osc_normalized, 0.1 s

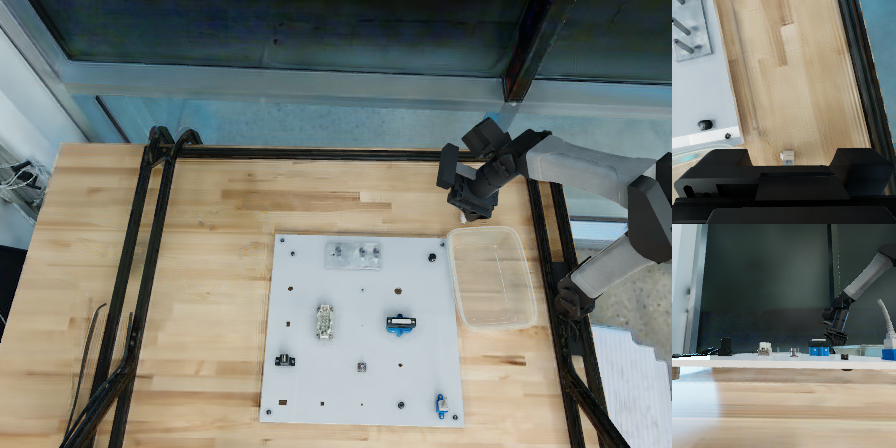R 186 -206 44, 33 -2 -95, -20 -98 -4, 39. Camera 484 285 1009, 0 -42 -91, -100 -2 1

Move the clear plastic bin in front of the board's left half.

[-0.001, 0.014, 0.047, 0.052, -0.002, 0.045, -0.23]
